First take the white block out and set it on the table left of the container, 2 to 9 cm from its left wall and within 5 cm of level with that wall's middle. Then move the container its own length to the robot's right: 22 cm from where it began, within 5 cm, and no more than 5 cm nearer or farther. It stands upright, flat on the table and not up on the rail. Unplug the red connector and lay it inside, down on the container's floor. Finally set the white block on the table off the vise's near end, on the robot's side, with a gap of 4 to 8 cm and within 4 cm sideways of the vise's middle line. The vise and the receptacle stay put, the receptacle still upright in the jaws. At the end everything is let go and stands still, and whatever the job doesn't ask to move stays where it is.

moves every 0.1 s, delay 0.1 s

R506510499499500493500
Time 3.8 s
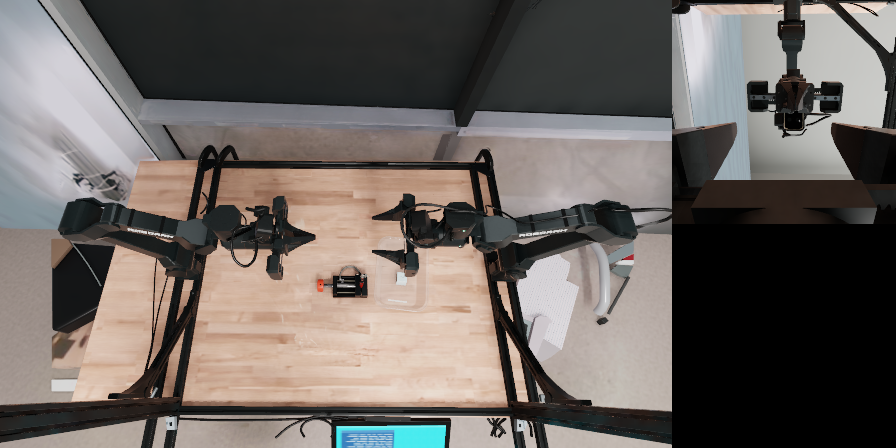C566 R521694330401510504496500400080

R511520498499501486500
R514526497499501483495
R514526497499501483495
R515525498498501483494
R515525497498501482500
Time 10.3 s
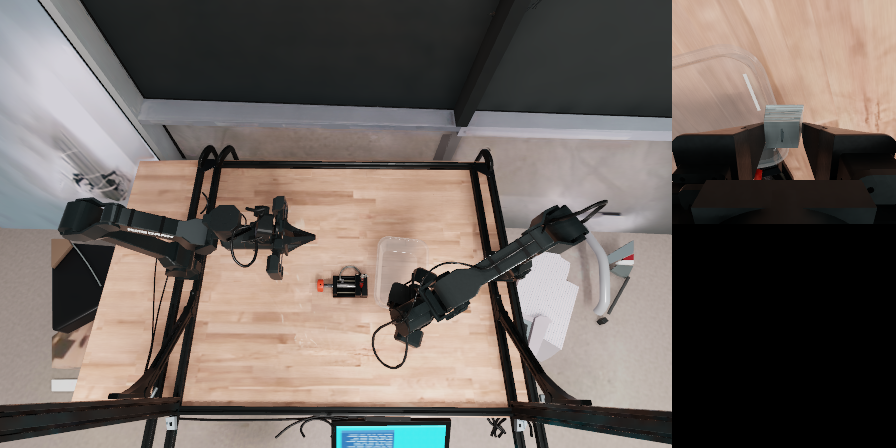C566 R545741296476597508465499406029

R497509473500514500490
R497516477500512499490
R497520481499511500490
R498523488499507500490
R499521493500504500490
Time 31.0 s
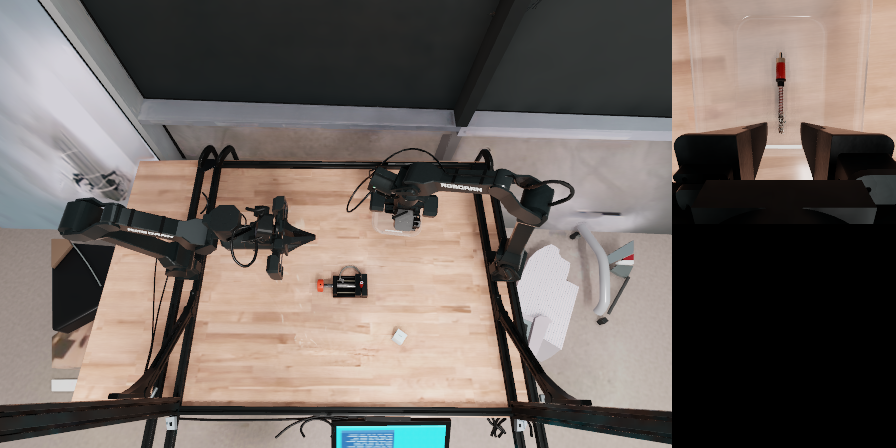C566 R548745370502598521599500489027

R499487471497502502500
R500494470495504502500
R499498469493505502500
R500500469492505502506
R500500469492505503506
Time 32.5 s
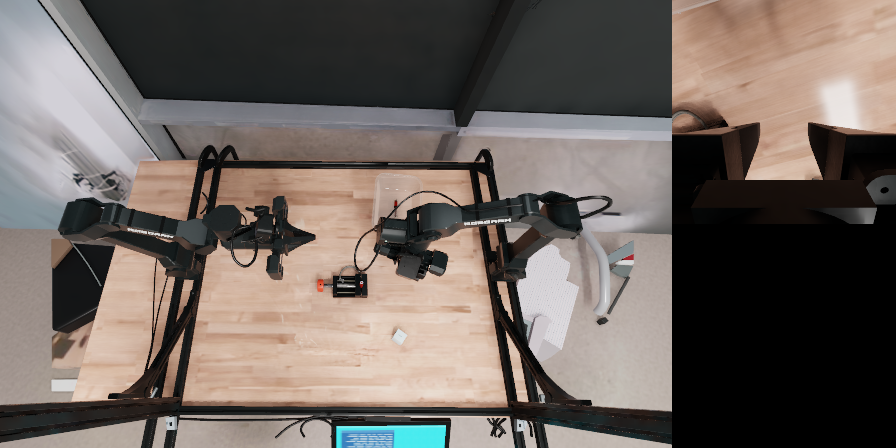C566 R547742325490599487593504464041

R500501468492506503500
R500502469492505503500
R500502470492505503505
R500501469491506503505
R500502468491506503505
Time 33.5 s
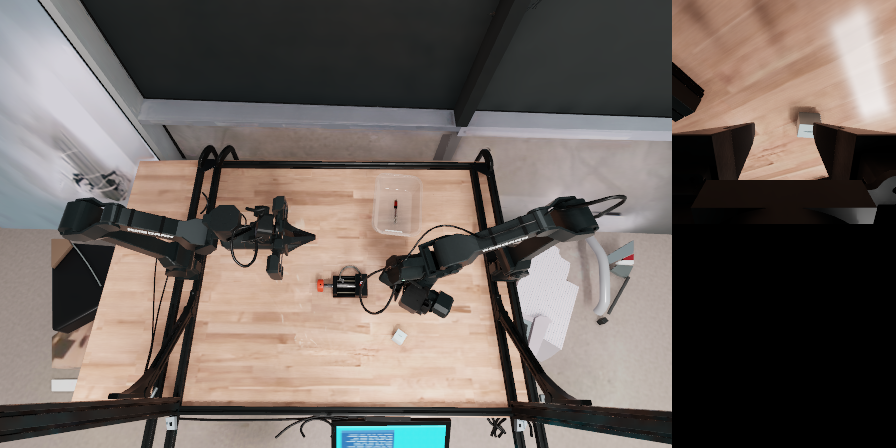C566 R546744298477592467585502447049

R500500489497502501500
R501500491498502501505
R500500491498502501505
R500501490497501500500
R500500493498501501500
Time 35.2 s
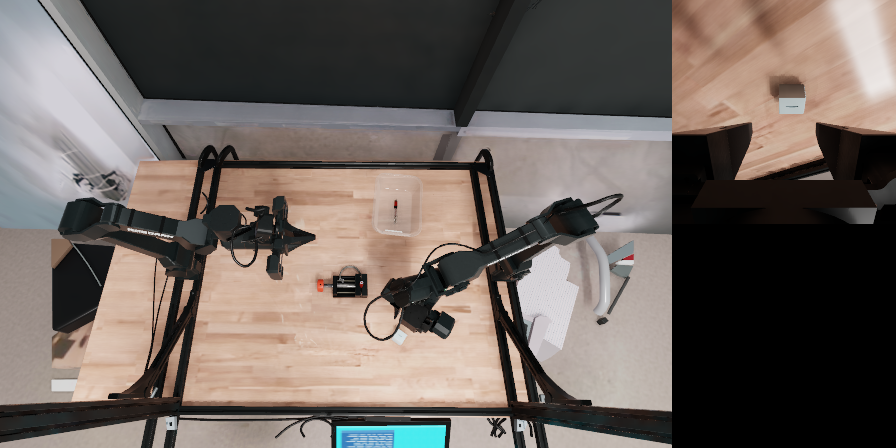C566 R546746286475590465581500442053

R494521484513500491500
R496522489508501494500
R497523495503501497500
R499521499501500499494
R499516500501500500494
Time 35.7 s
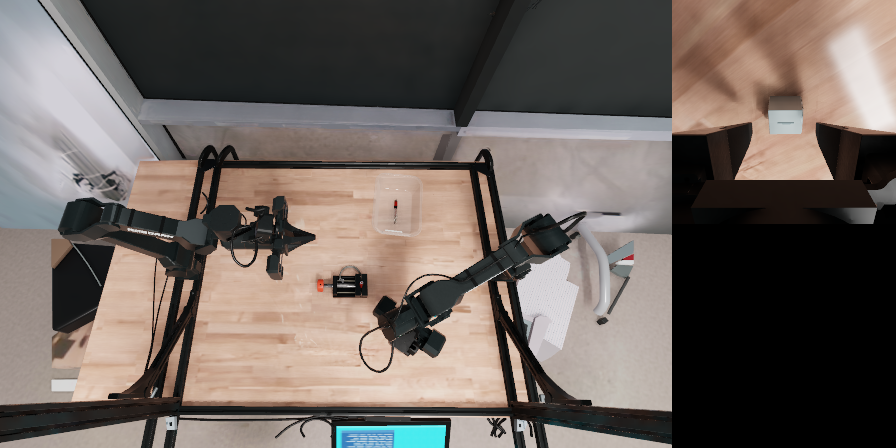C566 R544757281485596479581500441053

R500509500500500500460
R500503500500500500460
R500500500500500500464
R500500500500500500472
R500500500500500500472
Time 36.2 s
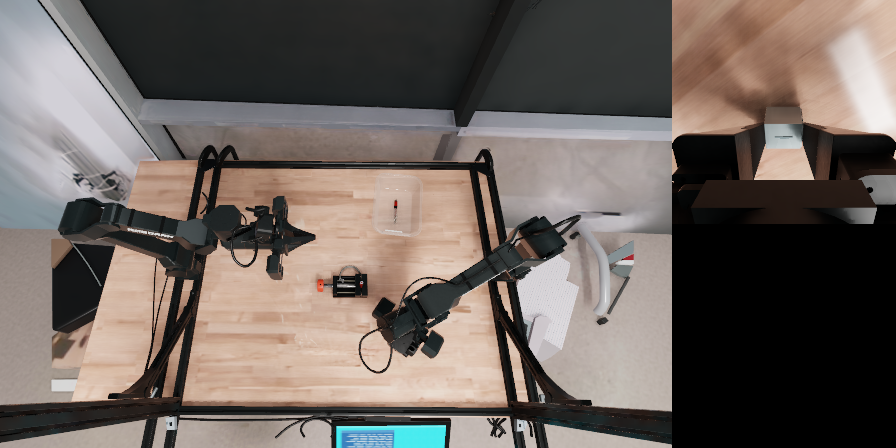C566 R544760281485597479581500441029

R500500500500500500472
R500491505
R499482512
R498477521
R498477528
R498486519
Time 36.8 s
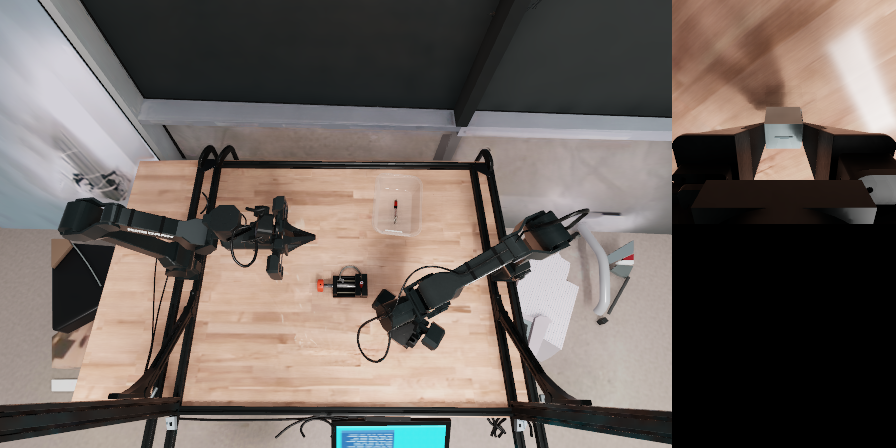C566 R543754287485597479581500441029

R499495506
hold
hold
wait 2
R499500507500507500490
R499500514500514500490
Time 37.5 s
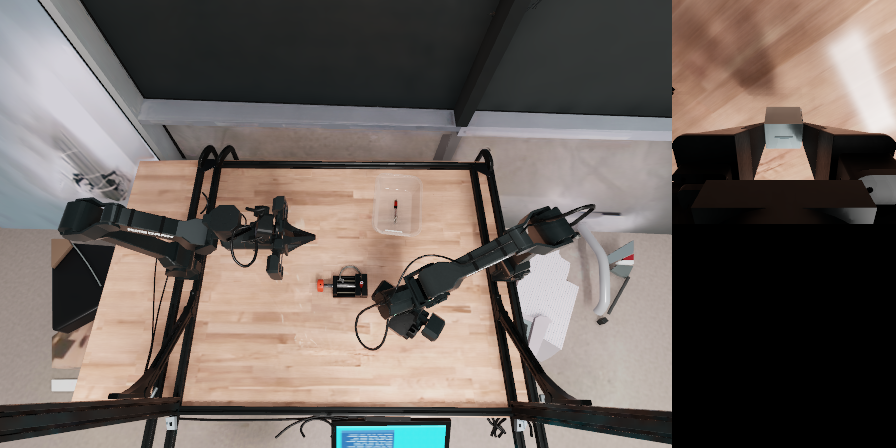C566 R543751290485597479580500441029

R499500520500519500490
R498500520500520500490
R498500519499519500490
R498500519499519500490
R498500520500519500490
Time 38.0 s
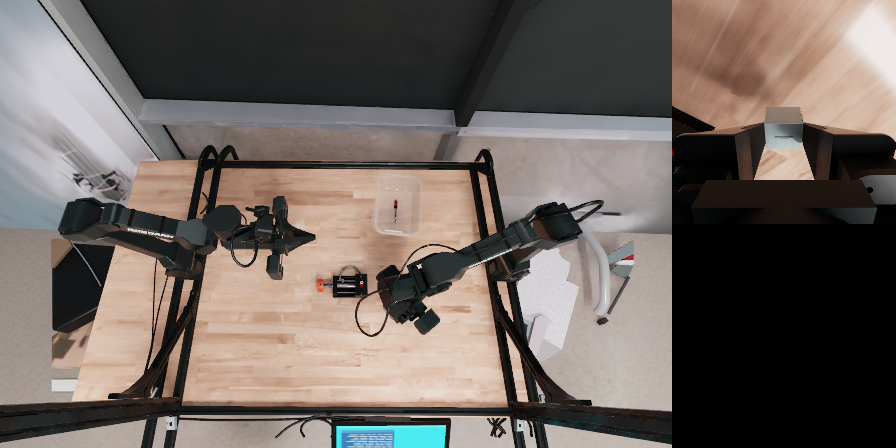C566 R542751299479597485558500419029

R498500520500519500490
R499500519500519500490
R499500519499519500490
R498500520499520500490
R498500520500520500490
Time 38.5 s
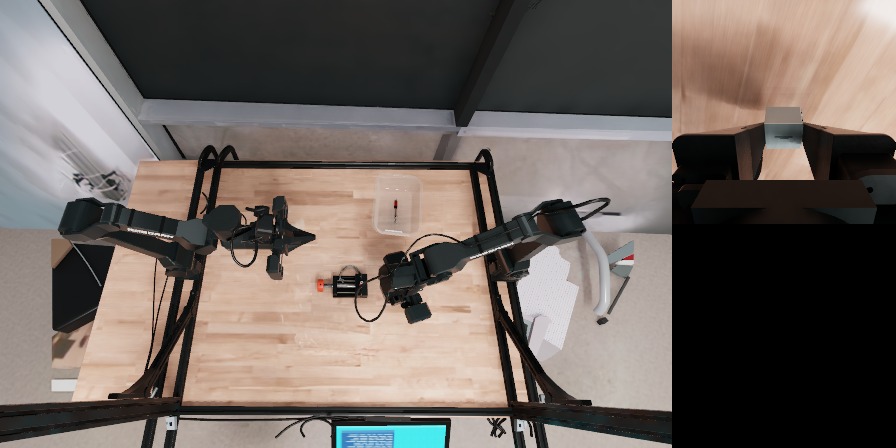C566 R542751309475597492528499404029

R499506518500518500490
R499510515500514500490
R499510511500510500490
R499509506499506500490
R499509503500503500490
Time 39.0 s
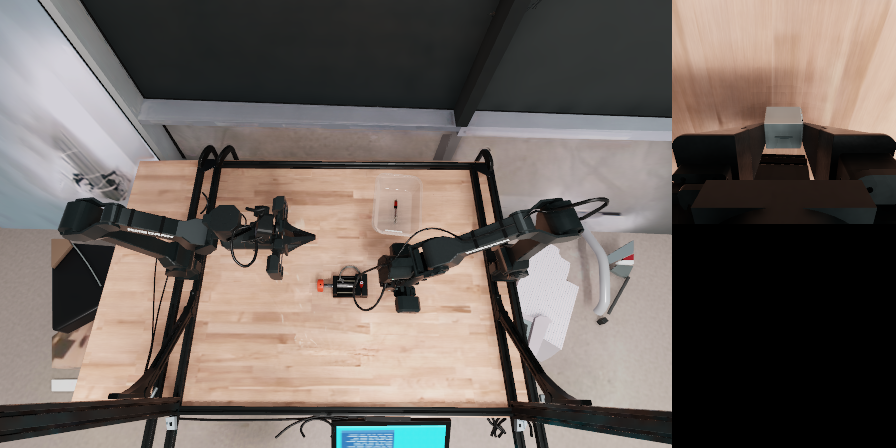C566 R541755316474596499503500400029

R500509501
R500508501
R500507501500501500490
R500506500
R500506500
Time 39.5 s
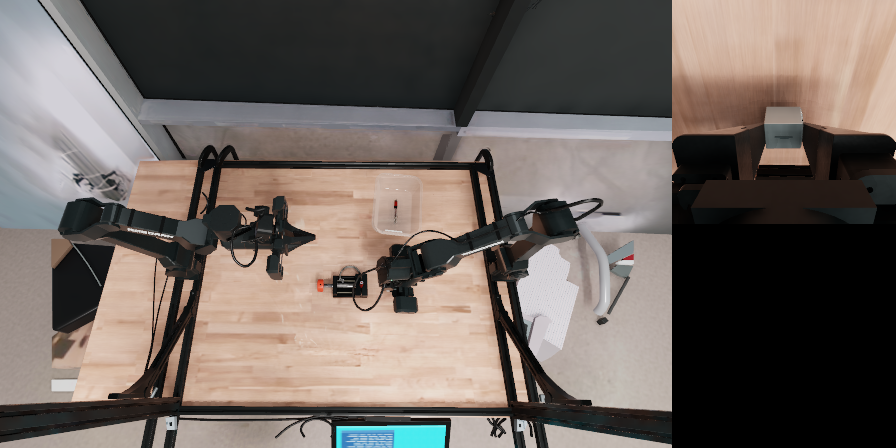C566 R541758317474596499501500400029

R500504501
R500503501500501499520
R500502501500501499520
R500501500500500500518
hold
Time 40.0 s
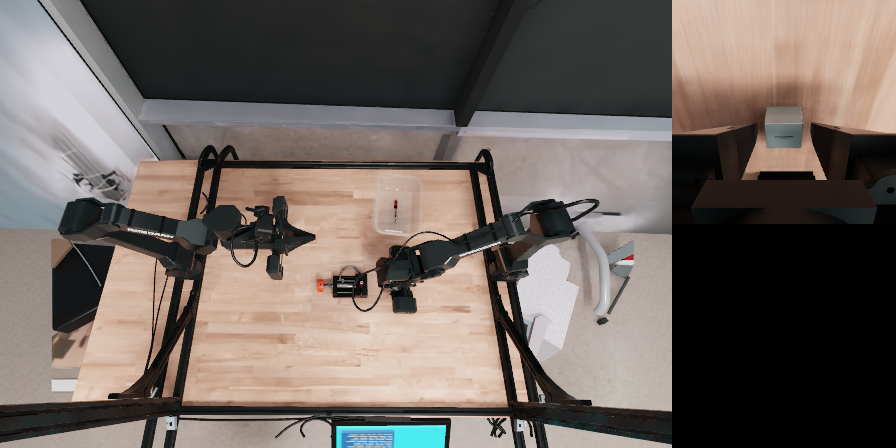C566 R541760317474597500500500400046

hold
hold
hold
R500486500
R501473500
R508461506500500503500
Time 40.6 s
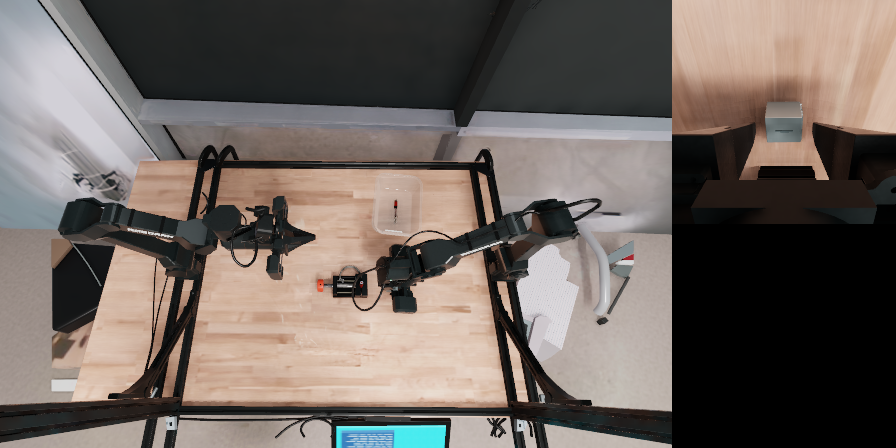C566 R541757317474597500500499400048

R517457512500500505500
R523457517500500507500
R526459519500500508500
R523468516500500507500
R518474513500500506500
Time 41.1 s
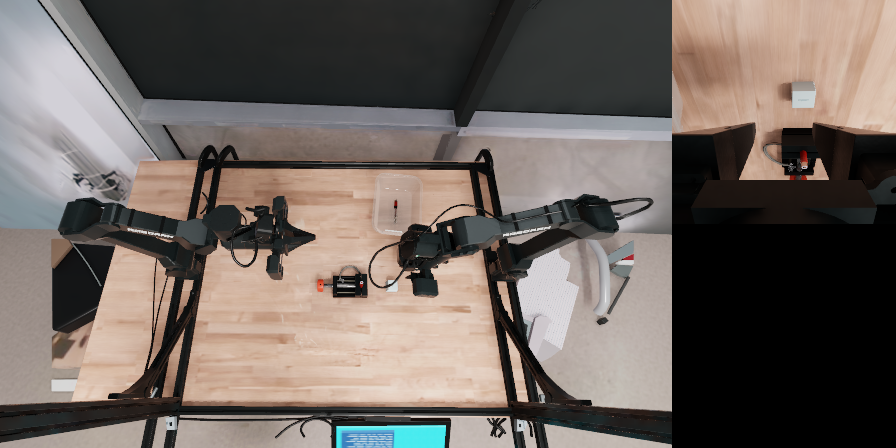C566 R550736324464593500499500400048

R510487507
R504496502
hold
hold
hold
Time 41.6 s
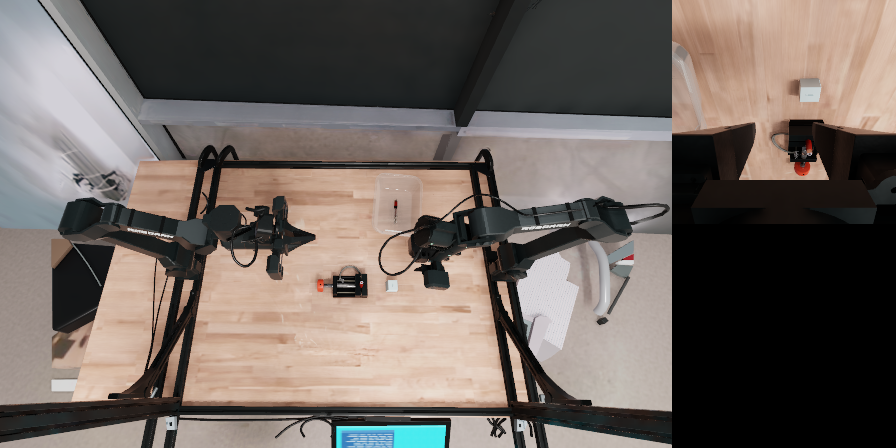C566 R553731326461592500500500400048

hold
hold
hold
hold
hold
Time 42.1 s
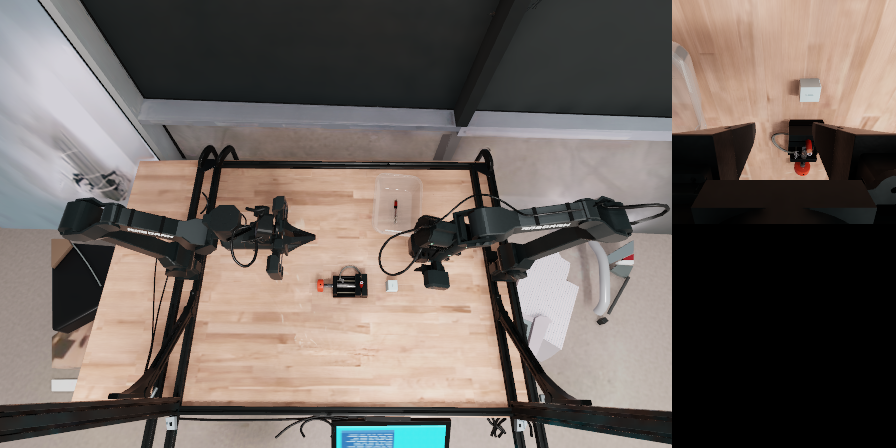C566 R553732326460592500500500400048

hold
hold
hold
hold
hold
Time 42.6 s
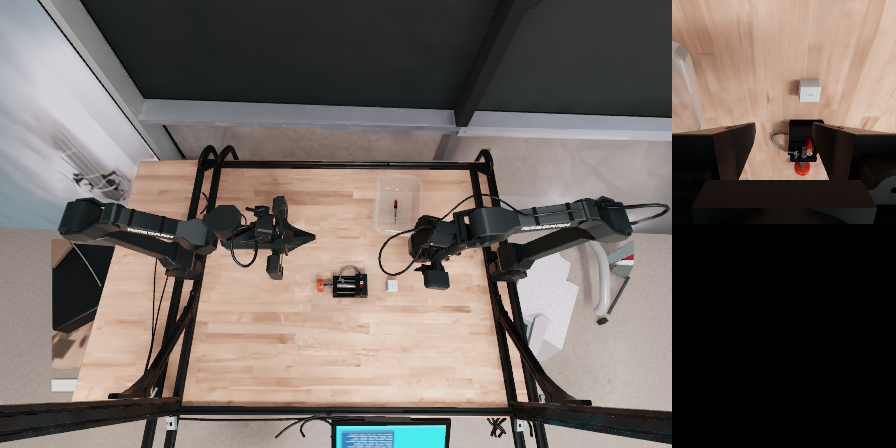C566 R553732326460592500500500400048

done
